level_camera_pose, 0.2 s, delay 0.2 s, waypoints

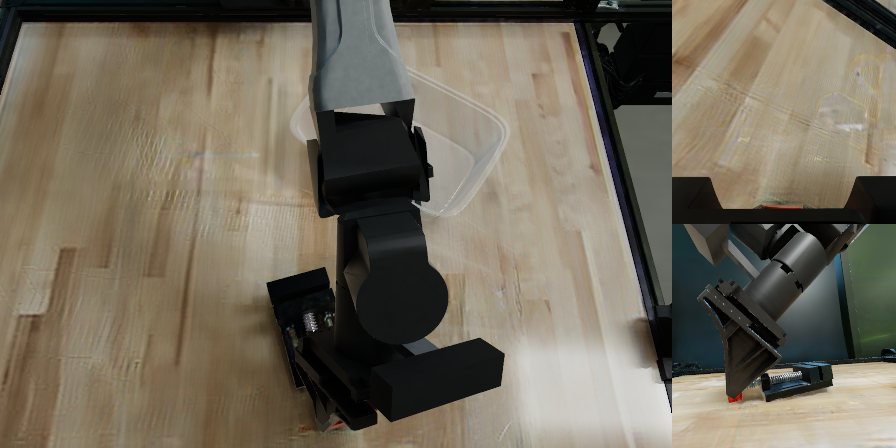R 6 558 95, -2 71 -71, -88 -35 -32, 31. Camera 584, 0 89 45, 100 0 0
R502640274498571429412465468031

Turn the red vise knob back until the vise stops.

R501638274465546418441422481018
